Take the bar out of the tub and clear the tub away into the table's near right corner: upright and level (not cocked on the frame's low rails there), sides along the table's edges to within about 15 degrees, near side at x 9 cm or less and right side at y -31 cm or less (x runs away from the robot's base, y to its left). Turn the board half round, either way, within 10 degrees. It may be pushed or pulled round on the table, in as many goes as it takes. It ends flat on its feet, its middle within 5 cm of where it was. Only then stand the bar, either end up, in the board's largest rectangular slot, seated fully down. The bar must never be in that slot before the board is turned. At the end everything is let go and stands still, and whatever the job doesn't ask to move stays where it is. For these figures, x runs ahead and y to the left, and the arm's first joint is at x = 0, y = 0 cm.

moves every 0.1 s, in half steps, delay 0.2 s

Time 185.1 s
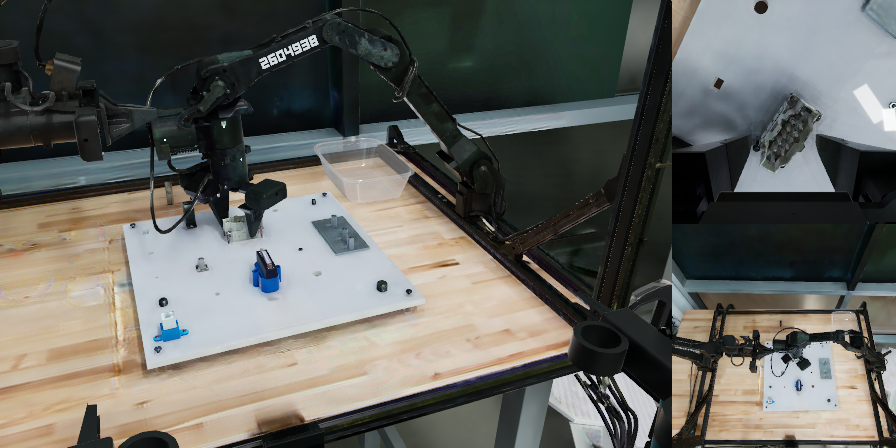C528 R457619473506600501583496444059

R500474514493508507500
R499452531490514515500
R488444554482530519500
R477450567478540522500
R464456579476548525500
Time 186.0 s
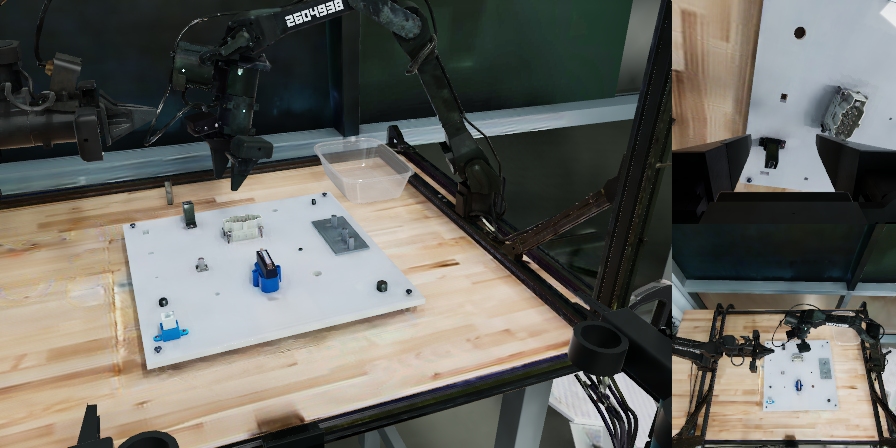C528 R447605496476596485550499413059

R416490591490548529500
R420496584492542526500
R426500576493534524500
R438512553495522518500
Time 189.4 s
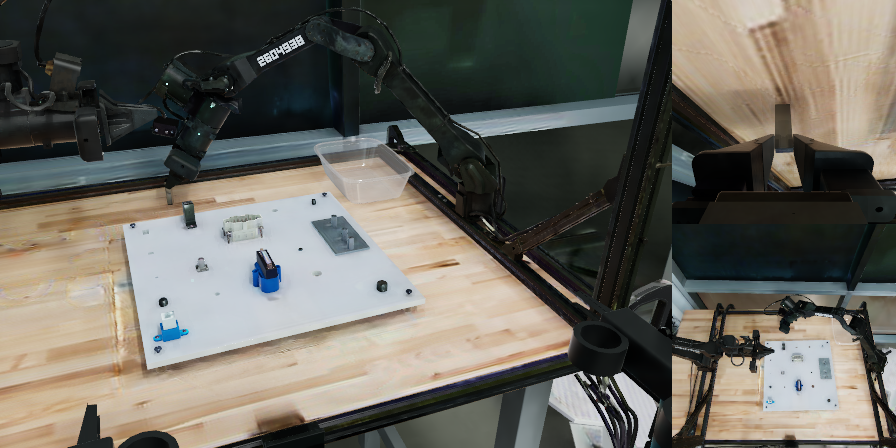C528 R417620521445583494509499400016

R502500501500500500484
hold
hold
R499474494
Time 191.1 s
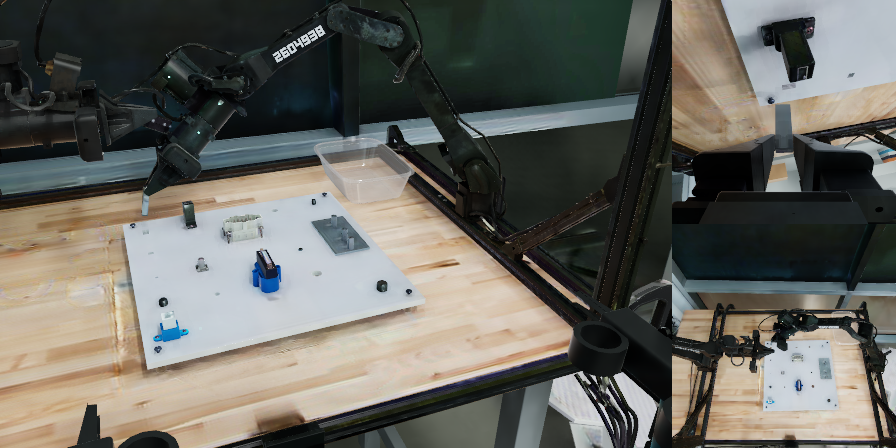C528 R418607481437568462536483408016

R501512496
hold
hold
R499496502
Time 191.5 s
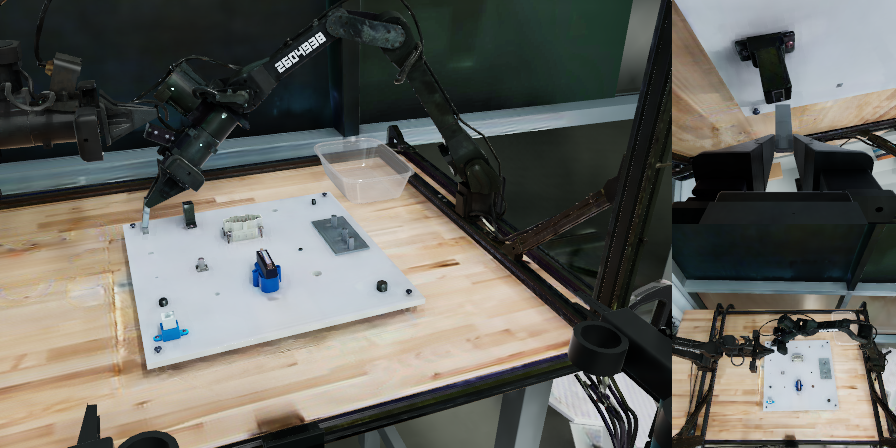C528 R419610479437567462536482409016

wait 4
R497506501
R497514501
R499518502
R500518500
R501514503
R500508507
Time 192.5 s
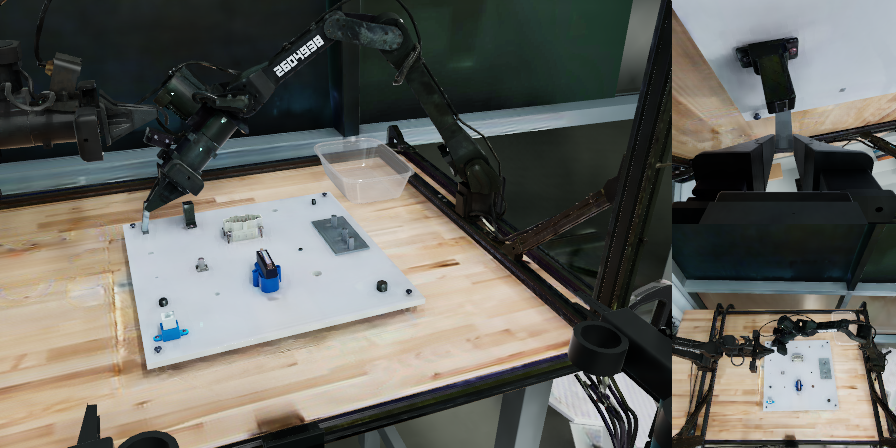C528 R419613479436567462536482409016

R502506508
R501506513
R501504513
R504506512
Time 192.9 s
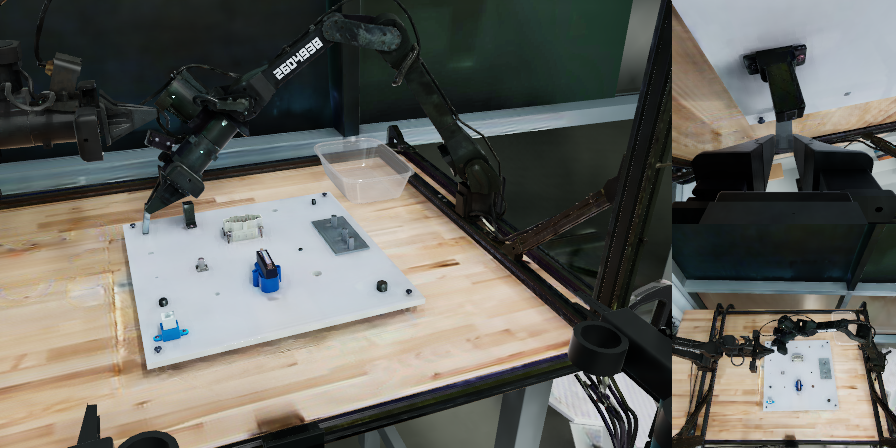C528 R419613480436567462536482409016

R505506511
R505506511
R503508502510498492490
R501508496521498487490
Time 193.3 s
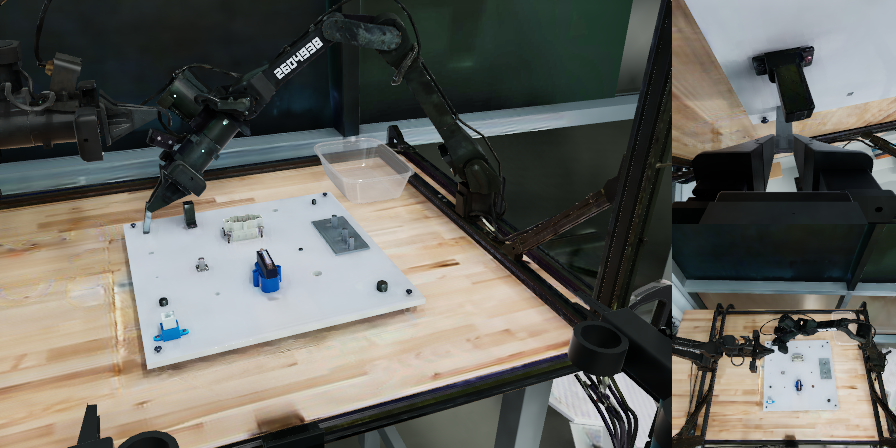C528 R419613481436566460537481409016

R496506492524498485490
R496510488525498483490
R496512488523500484490
R496514488522500486490
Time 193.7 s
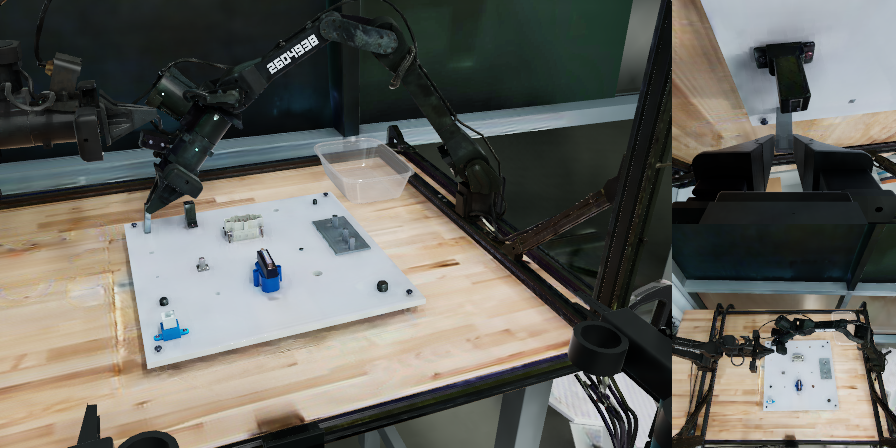C528 R418614480443577470538492408016

R496516492513500492490
R498516496
R499512497
R501510498
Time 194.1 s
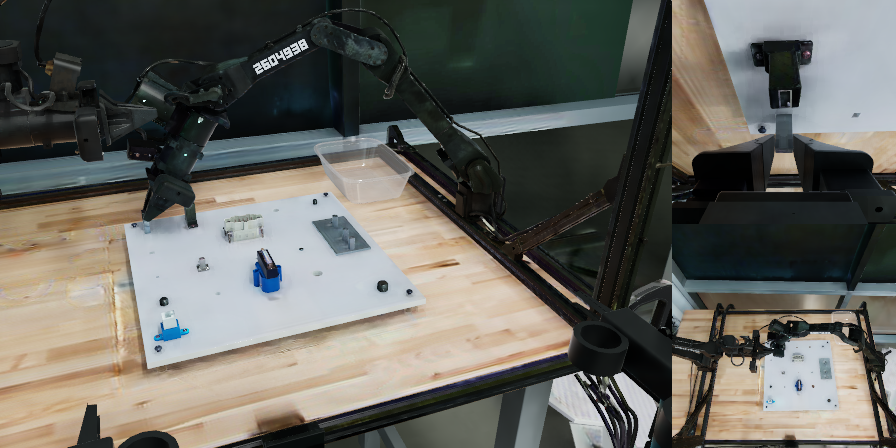C528 R418617479449583478537499407016

R501512498
R501516498
R501512498
R501510498
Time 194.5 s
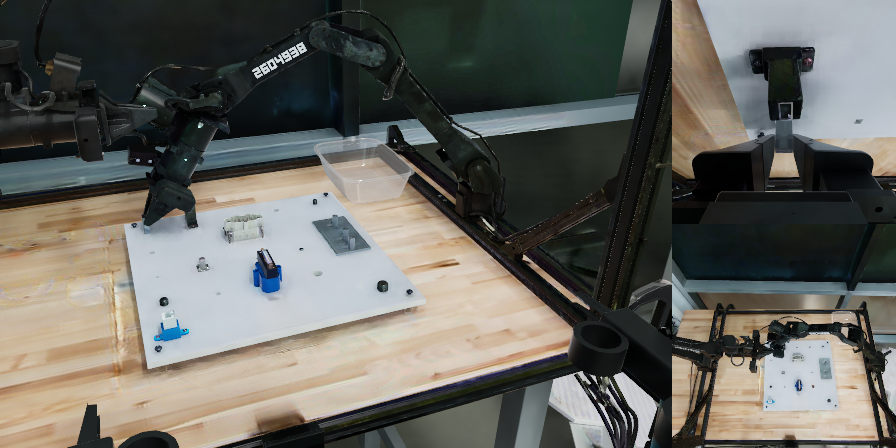C528 R418619479449583478538499407016

R501508498
R501506498
R501504498
R501504498
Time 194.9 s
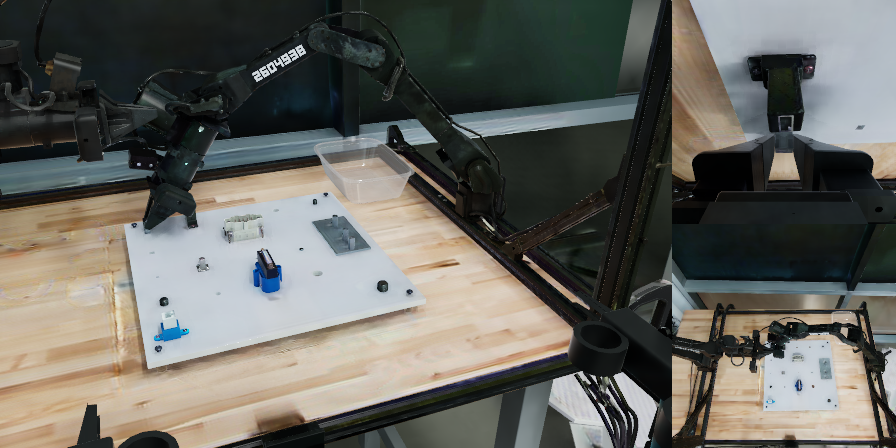C528 R418620479448583478538499407016

hold
R501502498500498500528
R501500498500498500528
R501502498500500500524
R500502500500500500506
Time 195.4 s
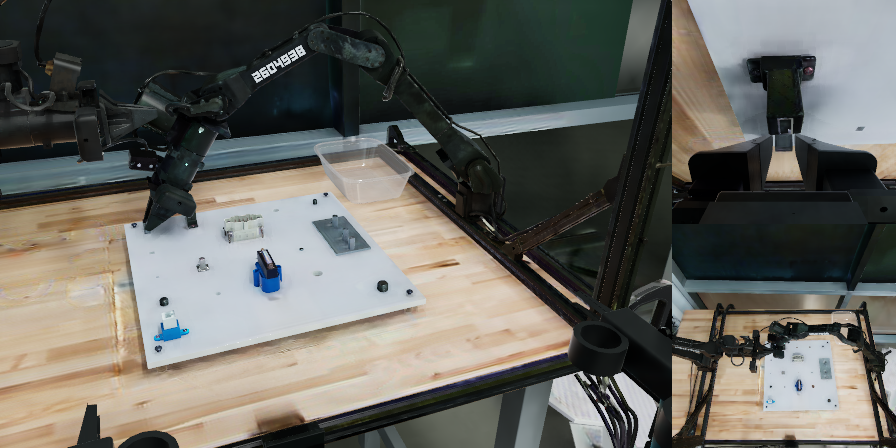C528 R418620478449583478538499408038

hold
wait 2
R508478503
R516458508
R526438519
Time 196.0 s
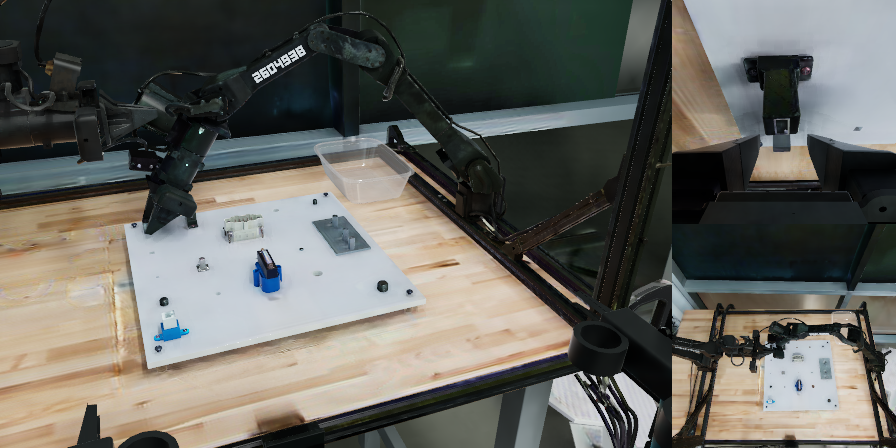C528 R418619478449583478538499408043

R532428528
R537422542
R540422548
R525456531
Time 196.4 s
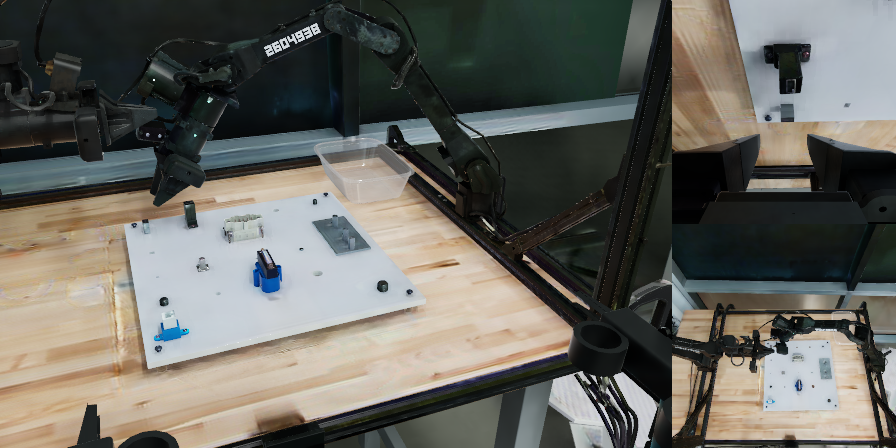C528 R424605484448583478538499408043

R508488510
hold
hold
hold
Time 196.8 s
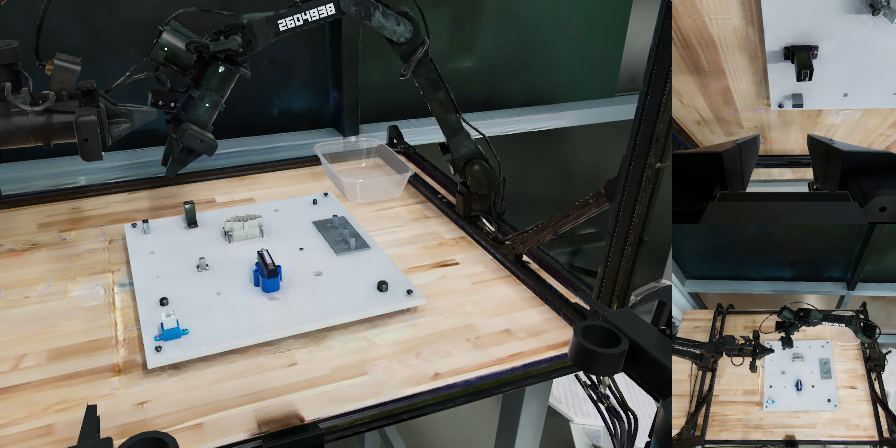C528 R426599487449583477539499408043

hold
hold
hold
hold
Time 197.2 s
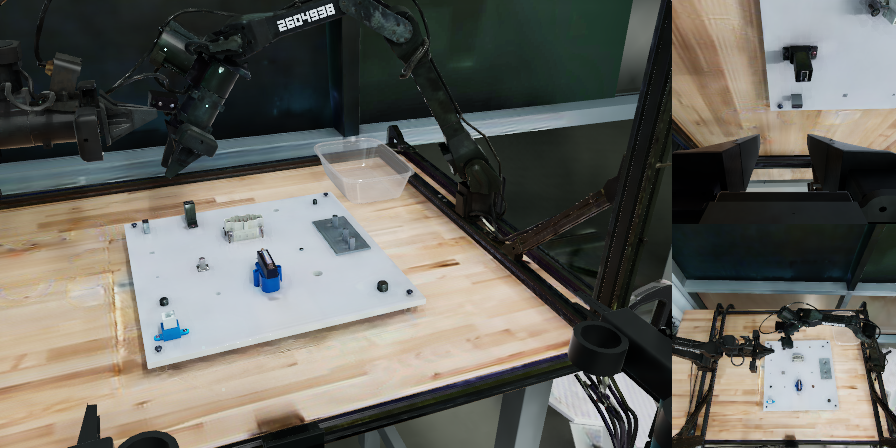C528 R426599487449583477538499408043

hold
hold
hold
hold
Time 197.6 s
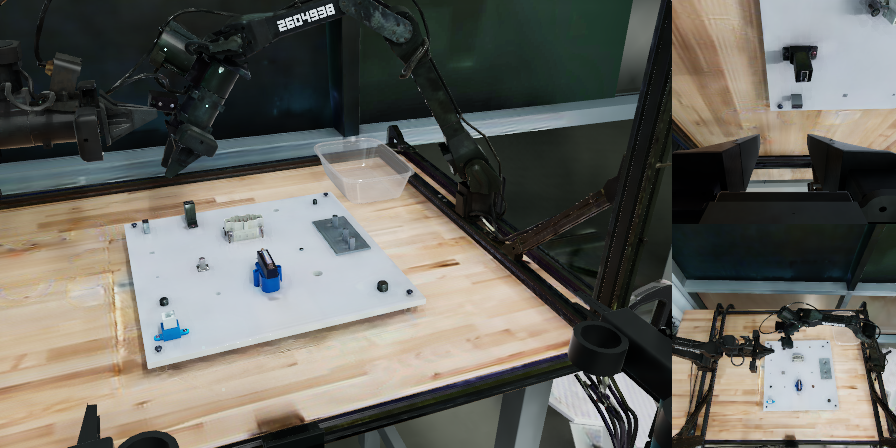C528 R426599487449583477539499408043

hold
hold
hold
hold
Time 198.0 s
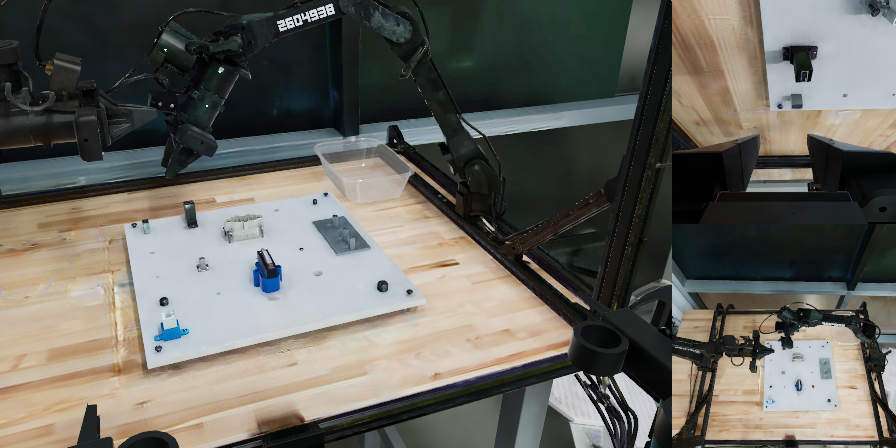C528 R426599487449583477538499408043

done
